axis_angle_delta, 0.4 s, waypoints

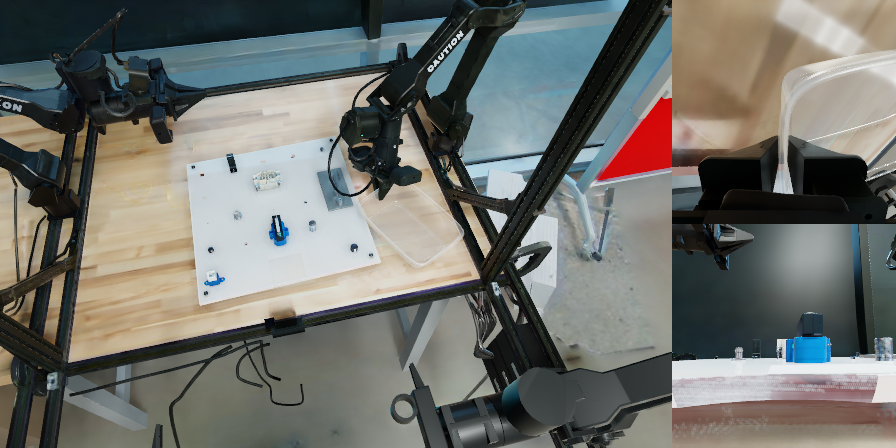R 201 123 43, 15 42 -89, -41 85 33, 5. Camera 440 708 838, -13 -55 -83, -97 22 0

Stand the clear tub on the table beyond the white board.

position: 0.3 -0.4 4.7; rotation: 0.84 0.47 -0.27 1.5; gripper: 0.0
